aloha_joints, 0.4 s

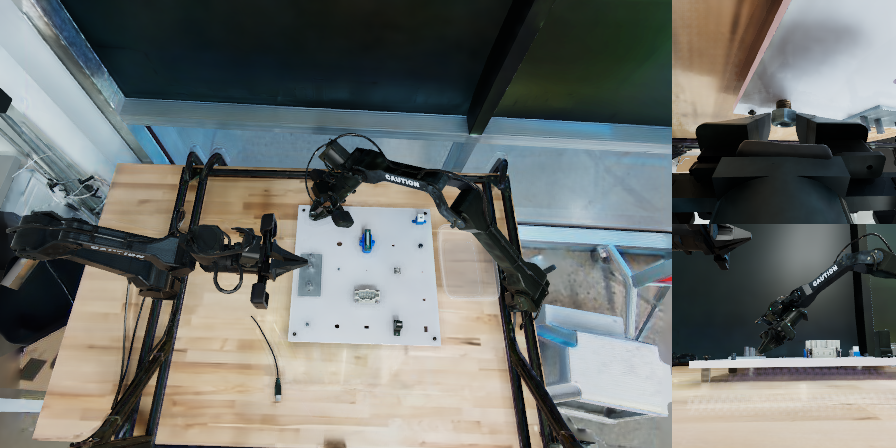R joints -34 144 119 -38 -40 -48, 534 -229 48, 63 35 -69, -42 90 6, 23. Camera 476 244 1018, 0 -42 -91, -100 -2 1
[-0.596, 2.512, 2.071, -0.659, -0.697, -0.844, 0.29]

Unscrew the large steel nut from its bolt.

[-0.594, 2.478, 2.080, -0.676, -0.699, -0.842, 0.00]
